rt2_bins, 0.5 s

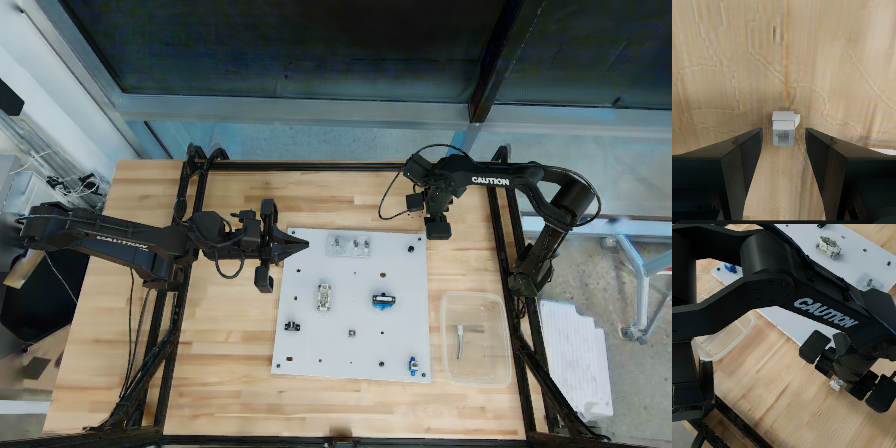R 221 -190 34, 0 0 -100, -4 100 0, 35. Camera 467 290 1047, 1 -41 -91, -100 -2 -1

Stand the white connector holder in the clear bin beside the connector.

0 127 128 124 128 128 127 255
